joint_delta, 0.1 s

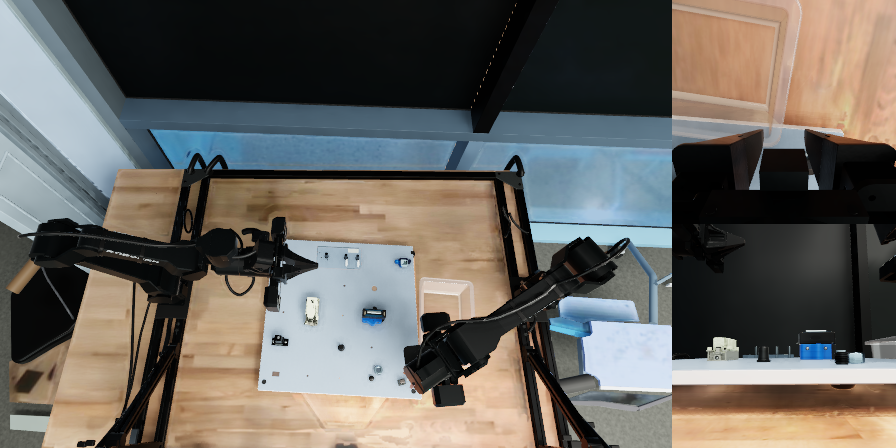R joints 33 99 72 -60 1 28, 268 170 88, 5 1 -100, -9 100 0, 35. Camera 485 293 1079, 1 -42 -91, -100 -2 0

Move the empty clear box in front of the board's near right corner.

R510477474495496533501
